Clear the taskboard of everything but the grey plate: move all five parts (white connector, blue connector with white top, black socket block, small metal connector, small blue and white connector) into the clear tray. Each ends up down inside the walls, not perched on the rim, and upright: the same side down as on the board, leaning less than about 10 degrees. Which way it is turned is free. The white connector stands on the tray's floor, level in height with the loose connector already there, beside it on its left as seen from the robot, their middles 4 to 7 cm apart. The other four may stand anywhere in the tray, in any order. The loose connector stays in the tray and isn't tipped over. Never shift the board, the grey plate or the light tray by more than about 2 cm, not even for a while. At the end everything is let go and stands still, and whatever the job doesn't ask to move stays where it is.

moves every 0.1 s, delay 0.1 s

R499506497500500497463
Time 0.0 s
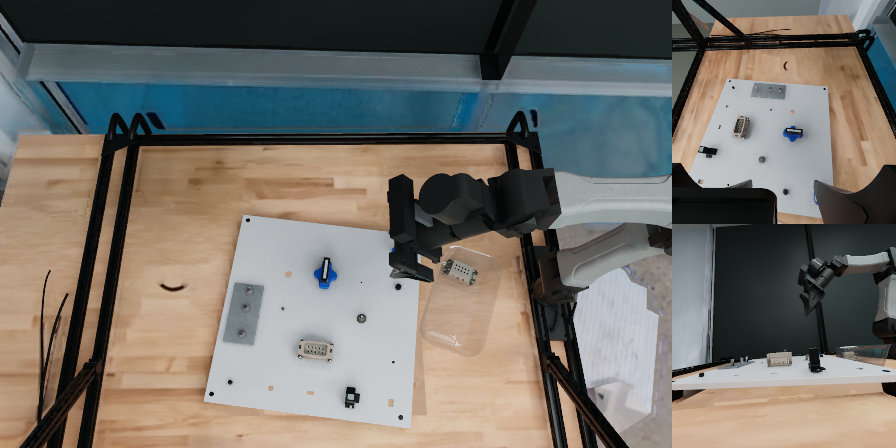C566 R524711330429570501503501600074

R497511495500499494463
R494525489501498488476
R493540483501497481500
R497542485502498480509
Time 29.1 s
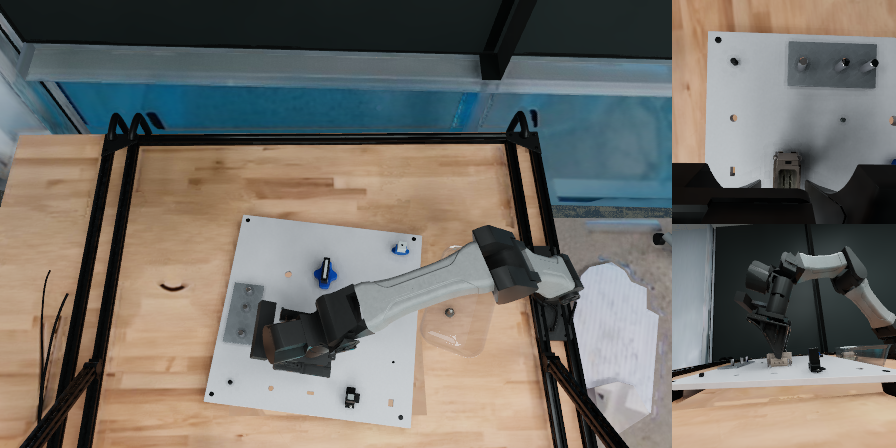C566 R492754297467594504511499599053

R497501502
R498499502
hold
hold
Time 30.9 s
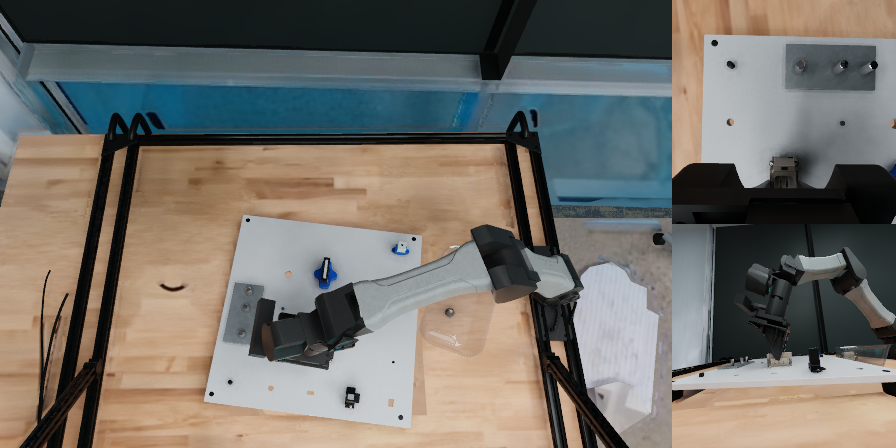C566 R491754298466594504512500599030

R519462508
R528456512
R537450516
R540450516498500504490
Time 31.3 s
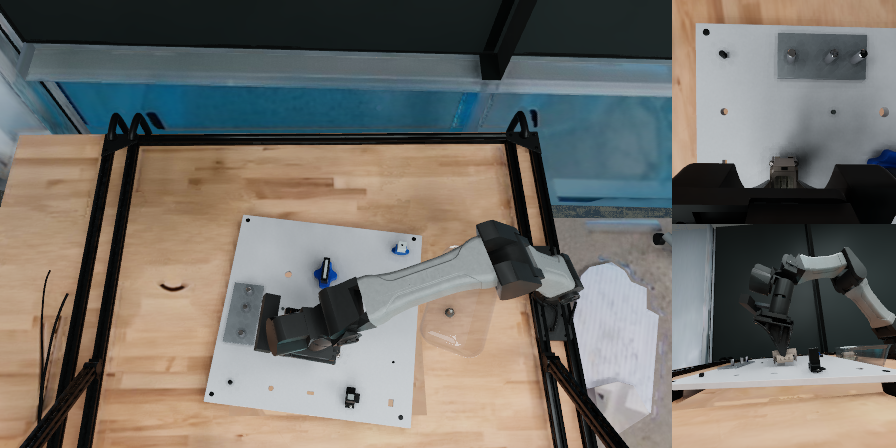C566 R498750301470595505512498599030

R540460516498500504490
R541472516498500504490
R542482516498500503490
R527485510498500505490
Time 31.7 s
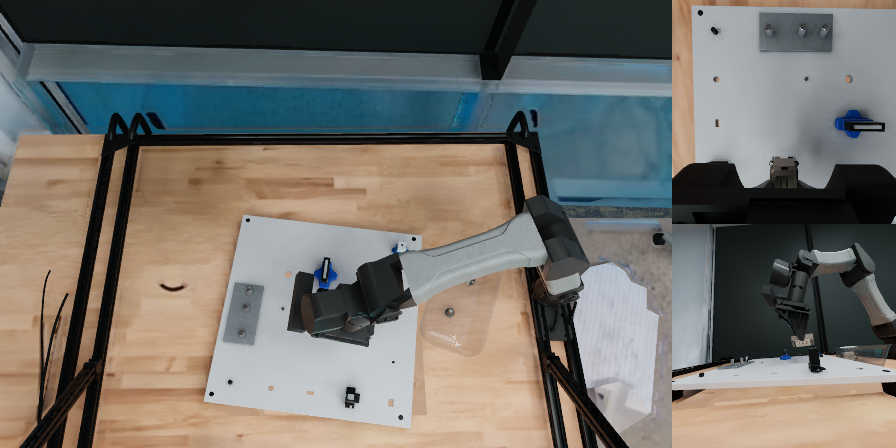C566 R514743307473596506513498599030

R521484509497500508490
R521483509497500510490
R530484513497500509490
R521483509497500509490
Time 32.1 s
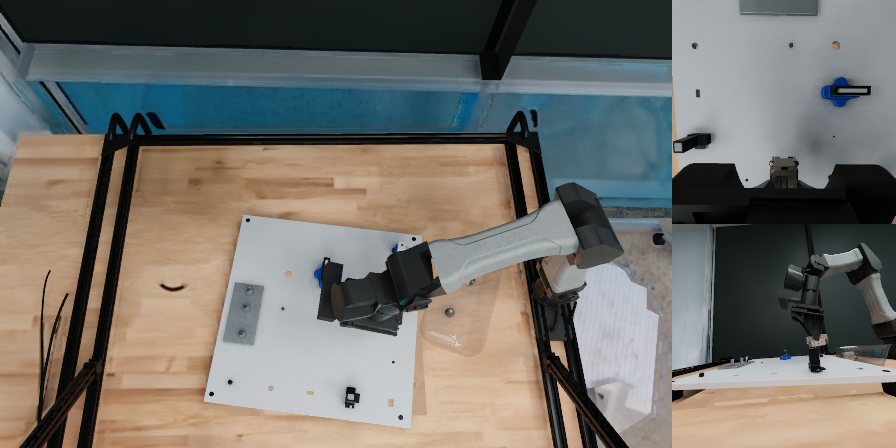C566 R524743311474596506514498599030

R519484509497500509490
R522487510497500509490
R531490513497500508490
R524489510497499508490
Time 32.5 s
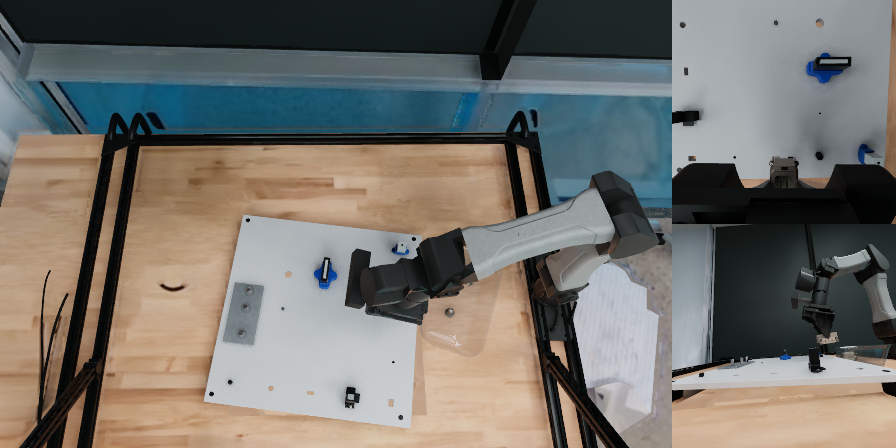C566 R534742315473596506515498599030

R522488509497499508490
R524490510497499508490
R533493513498499506490
R526492510498499506490
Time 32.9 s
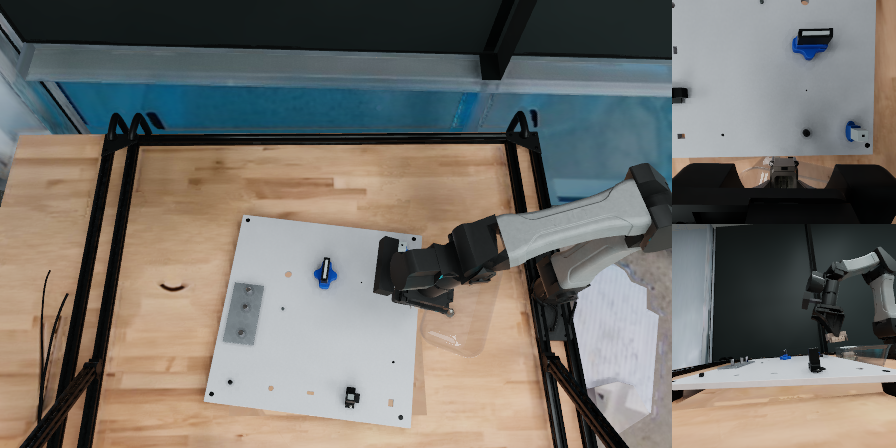C566 R546741320471595505516500599030

R526494510499499506490
R532498511499499504490
R536501513
R533507512
